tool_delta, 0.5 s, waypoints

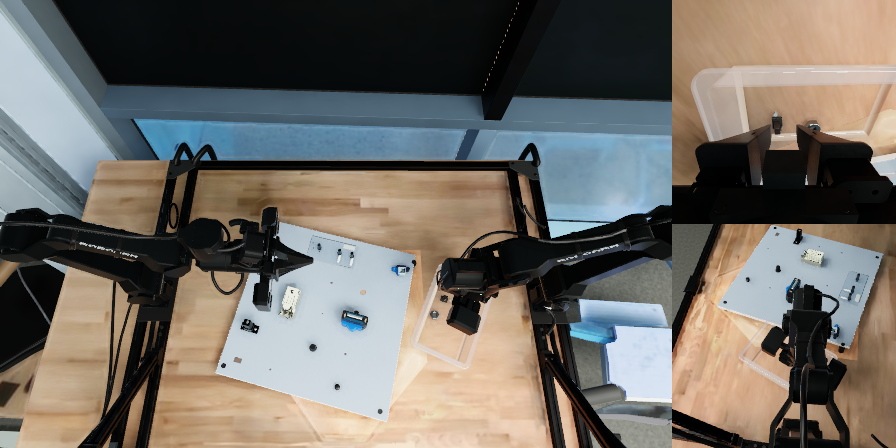R 268 994 287, -21 98 0, -40 -9 -91, 24. Camera 1046, -1 90 43, 100 1 0

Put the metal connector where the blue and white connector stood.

R488499507506508497501
